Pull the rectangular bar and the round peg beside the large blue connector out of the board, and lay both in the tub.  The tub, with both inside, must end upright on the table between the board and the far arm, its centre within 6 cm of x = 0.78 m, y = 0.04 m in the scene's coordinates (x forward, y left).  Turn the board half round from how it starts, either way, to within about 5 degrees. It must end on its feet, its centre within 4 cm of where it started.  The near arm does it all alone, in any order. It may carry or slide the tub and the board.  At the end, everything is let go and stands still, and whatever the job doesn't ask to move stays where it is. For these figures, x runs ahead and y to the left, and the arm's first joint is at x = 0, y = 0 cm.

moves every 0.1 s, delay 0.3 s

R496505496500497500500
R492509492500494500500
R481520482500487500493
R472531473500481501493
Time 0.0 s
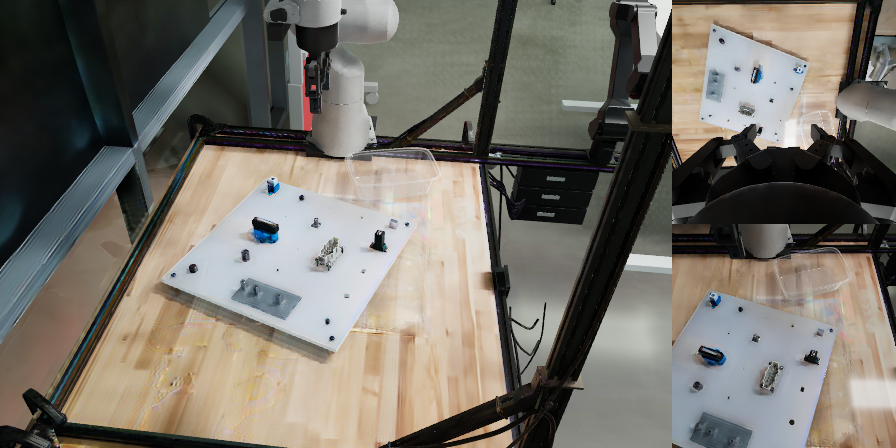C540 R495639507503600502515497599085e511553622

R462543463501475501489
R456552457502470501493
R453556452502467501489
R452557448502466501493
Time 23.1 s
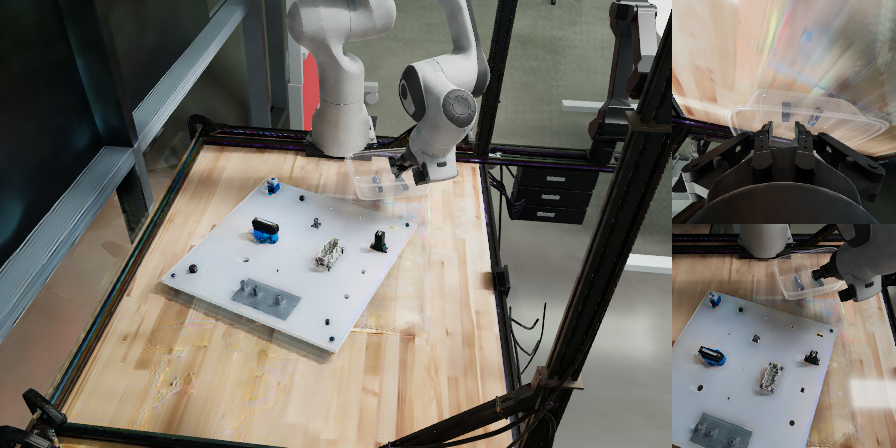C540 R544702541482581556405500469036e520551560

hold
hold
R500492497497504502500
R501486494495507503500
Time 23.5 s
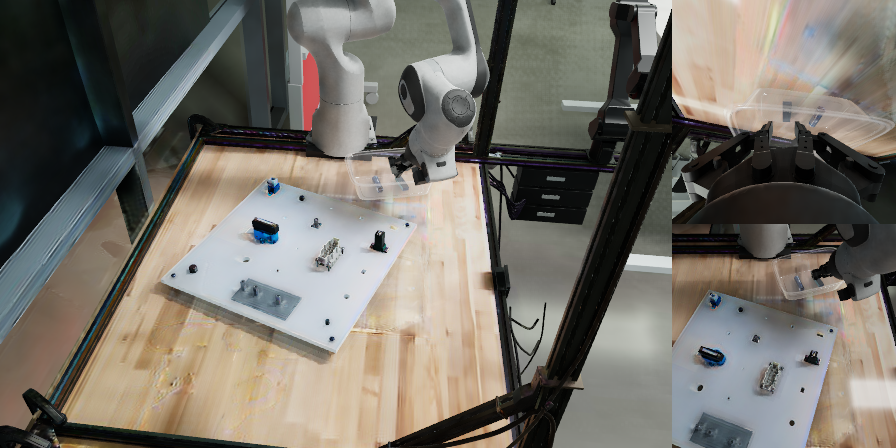C540 R544702542482581556405500470036e520550560

R502471489491516507500
R502458484487522510500
R499454483485530512500
R496455484485536513500
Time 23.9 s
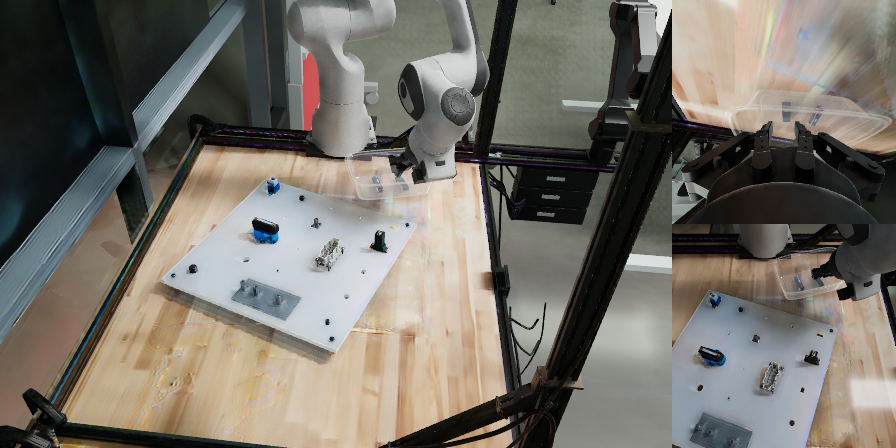C540 R545701540484582555403498475036e520550562

R492465487486540512500
R489475489487542511500
R487484490488543511500
R486491488488544511500
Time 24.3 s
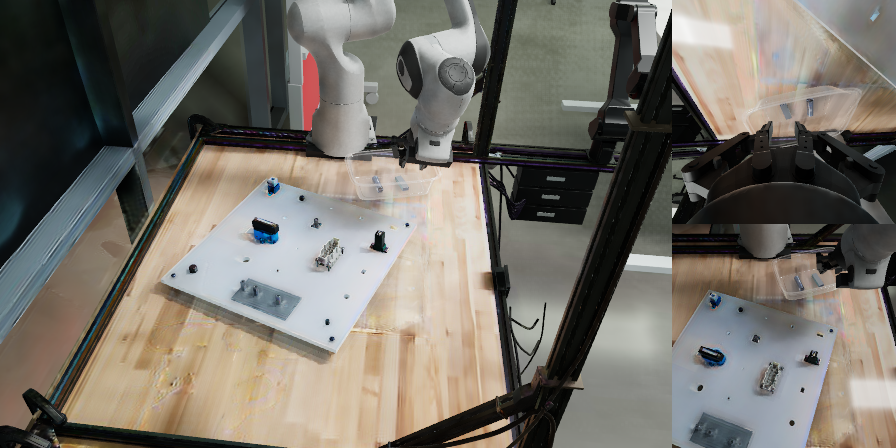C540 R546691534490588546401485507036e515546574

R487497487488544512500
R487500487489544513500
R488501487490544514500
R488502487492544515500
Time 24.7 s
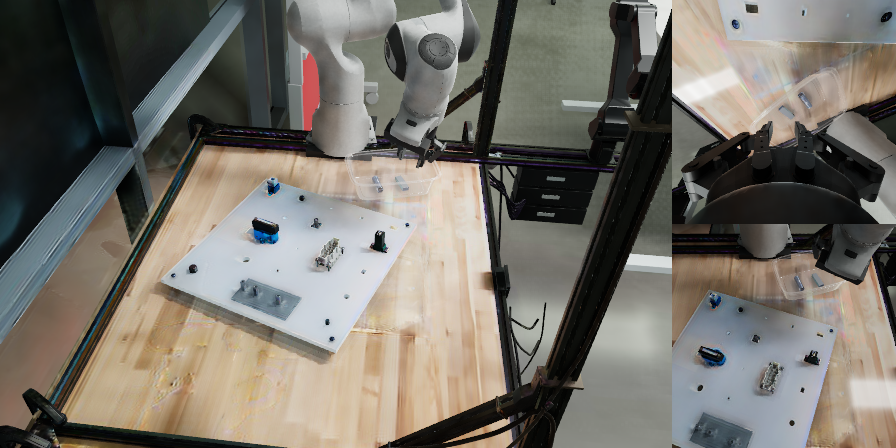C540 R544686530498593537416478550036e511545585

R489502488494541515500
R489503488495538515500
R490503490497530513500
R491503492498523511500
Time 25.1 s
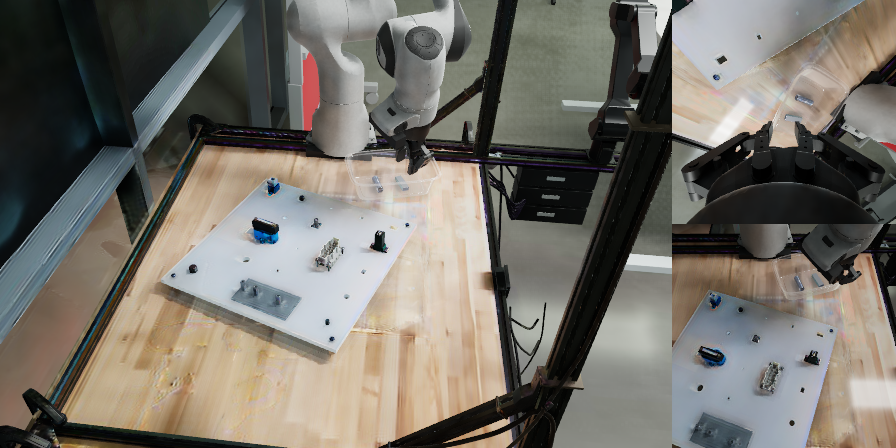C540 R542687525500596528451475583036e510545588

R492502494499513508500
R494502495500506505500
R495502496500502504500
R496502496
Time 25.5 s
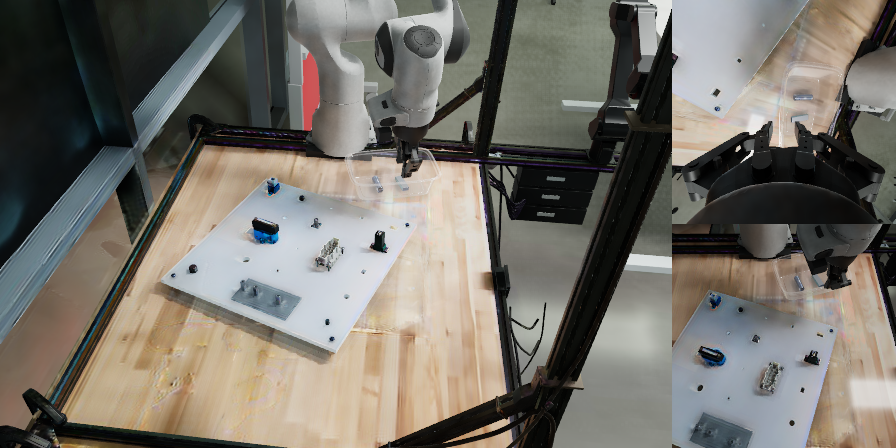C540 R540687523499597526482475595036e511545589

R496502496
R496502496
R497502496
R499501497
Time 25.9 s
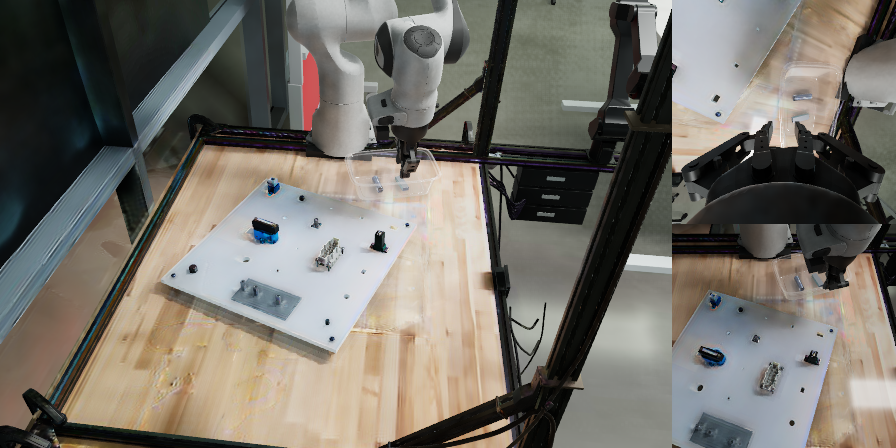C540 R540687523498597526487475596036e512545589

R501501497
R501500498
hold
hold
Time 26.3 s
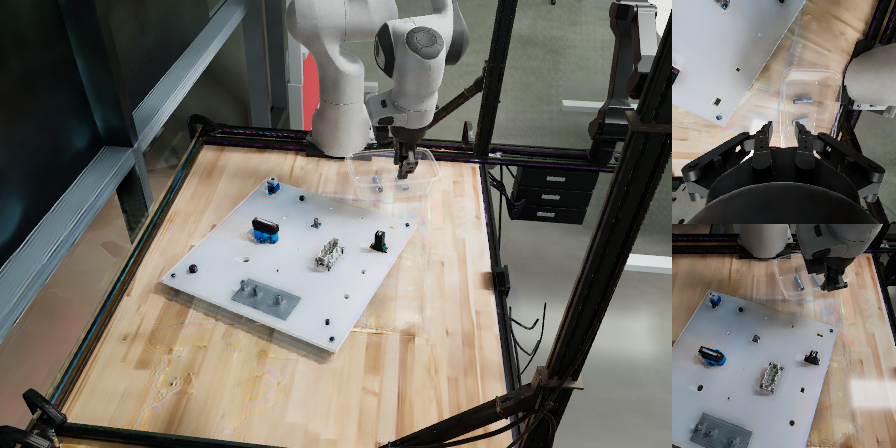C540 R539688523496597525487474596036e512545588

hold
hold
hold
R498509503
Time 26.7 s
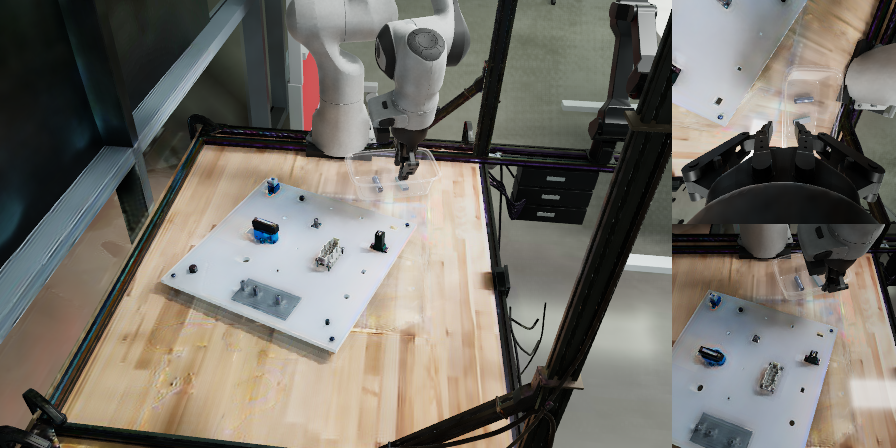C540 R539688522496597526487474596036e513545586

R497518506
R496530509
R494539512
R494539513500501500492
R495536512501501500492
R497526509500501500490
R498518506500500500495
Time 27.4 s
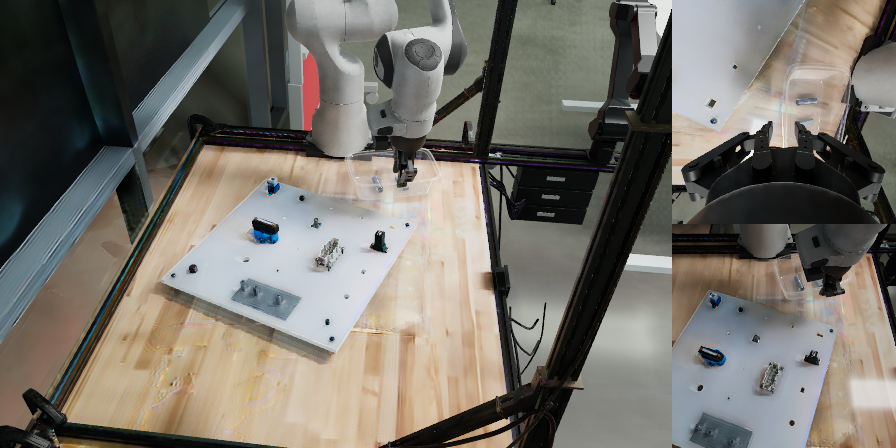C540 R538695523496597525487474596034e513545581

R498510504499500500491
R498505503499500500494
R497502502
R497501502
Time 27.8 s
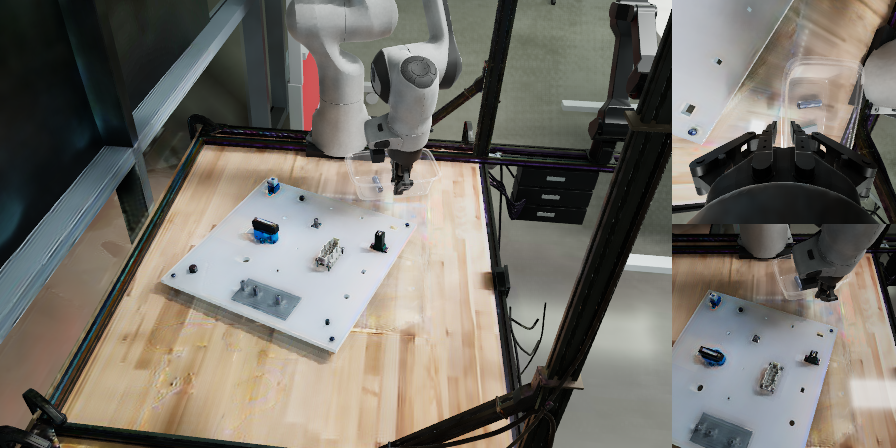C540 R538702526497596527487473595022e515547572

R497501502
R497501502
R497501503
R498501503
R498500502
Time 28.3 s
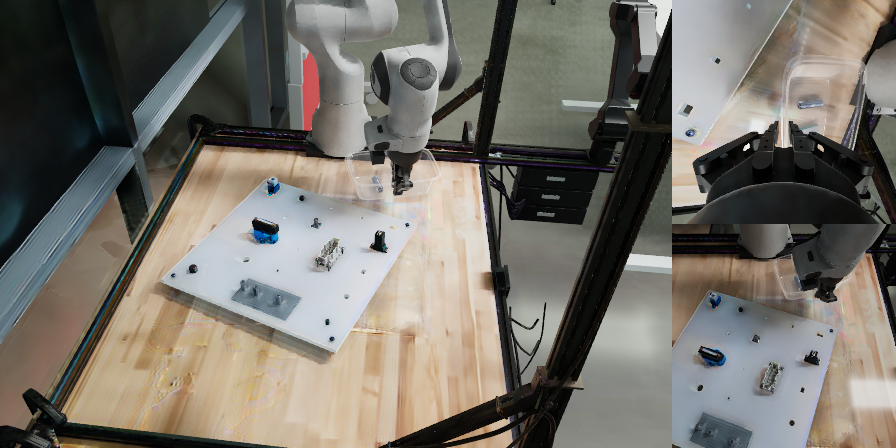C540 R538703526497596526487473596017e515547571

hold
R500499500500500500483
R500498499500500500483
R500498499500500500487
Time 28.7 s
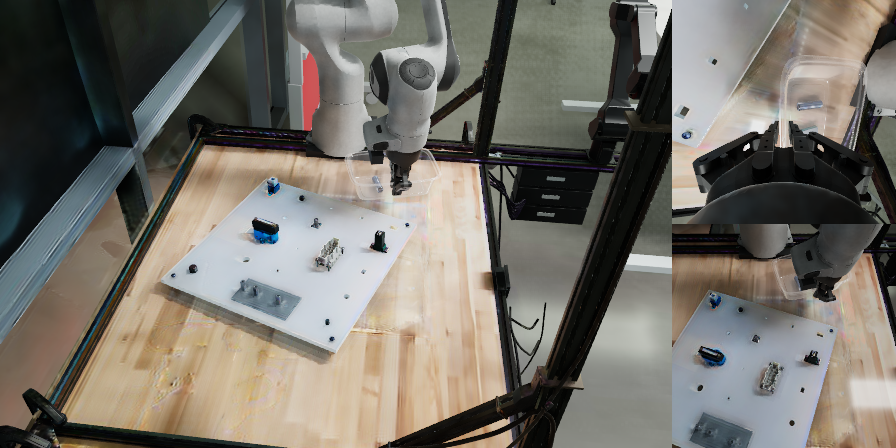C540 R537704526497596526487474596017e515547571

R500499500500500500491
R500499499500500500491
R500499499500500500491
hold
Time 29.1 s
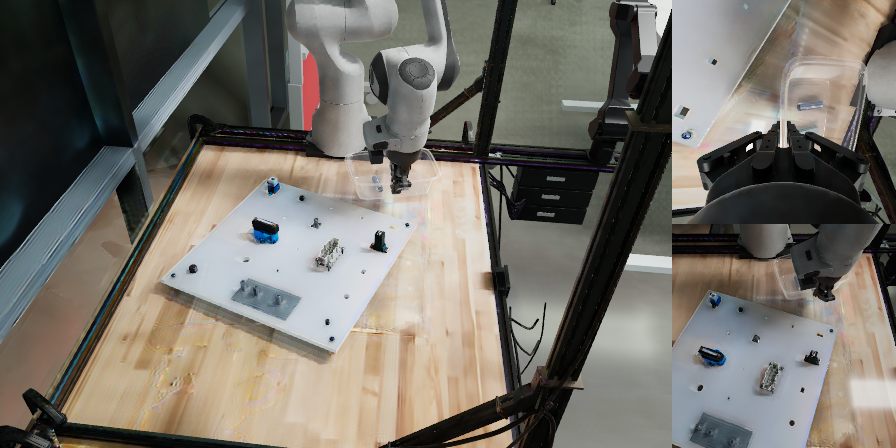C540 R537703526497597526487474596010e515547571

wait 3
R500493499502500500491
R500487499504500501491
R500473496505500501491
R500460491505500500493
R499440486505499500493
R498423482505499500493
R492423468504487500493
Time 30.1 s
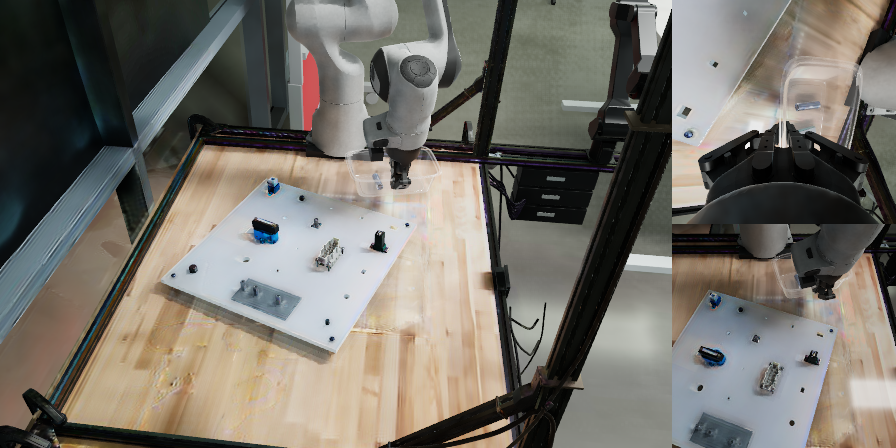C540 R537700526496596528488471595007e514546575

R486430455503476499493
R481454446503465499493
R479476442504459499493
R478493440506455499493
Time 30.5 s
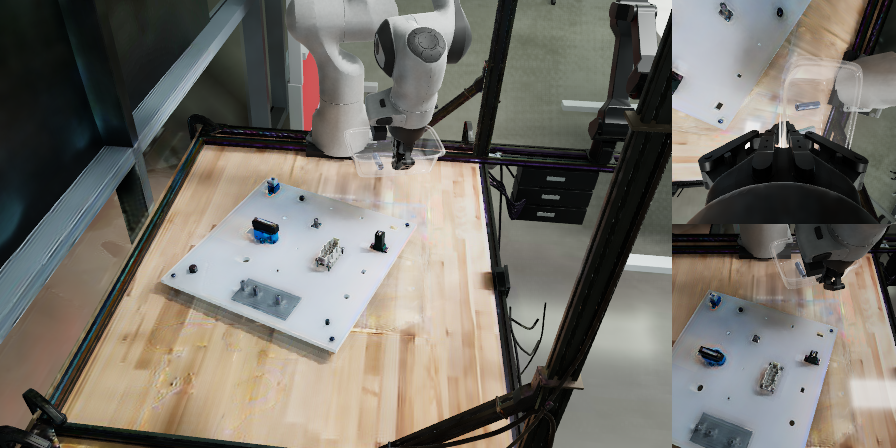C540 R536681519492595531483468593007e512545586

R480503439507454500493
R481507437507453500493
R481507434507453500493
R482507431505453499493
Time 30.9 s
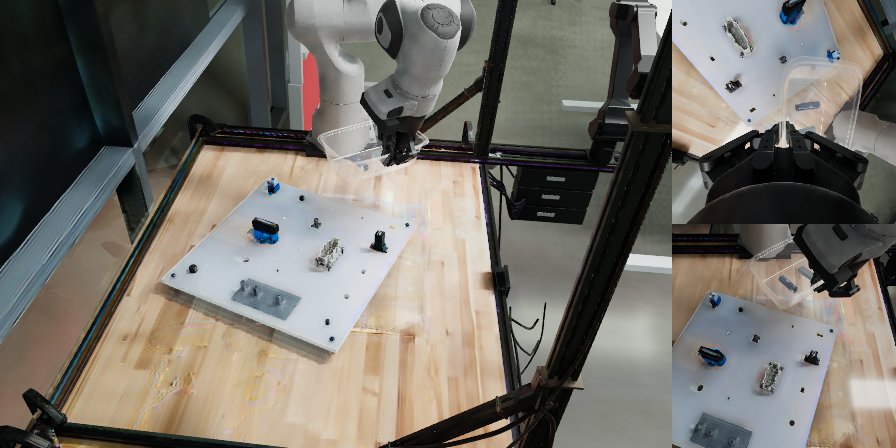C540 R528671502480595523448470580007e512545585

R481507430505453499493
R481507430504453499493
R481507431504452499493
R481507431503452499493
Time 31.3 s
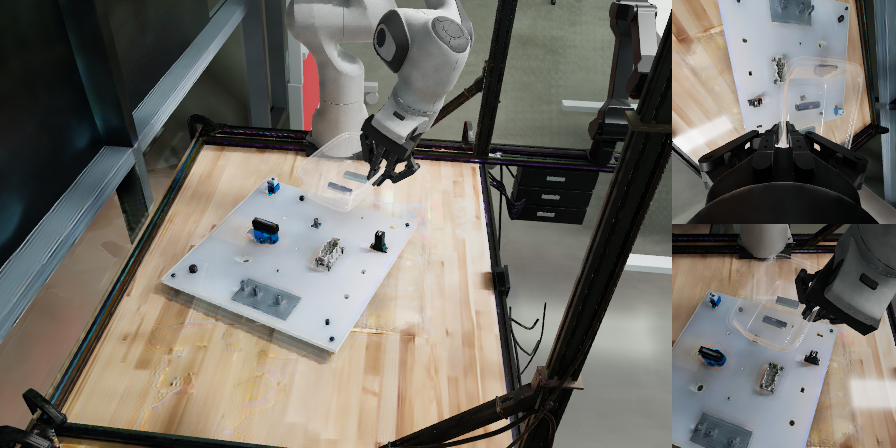C540 R521671485469594514418466547007e512546573

R480507431503452500493
R480506431503452500493
R480507430503452500493
R480507429502452500493
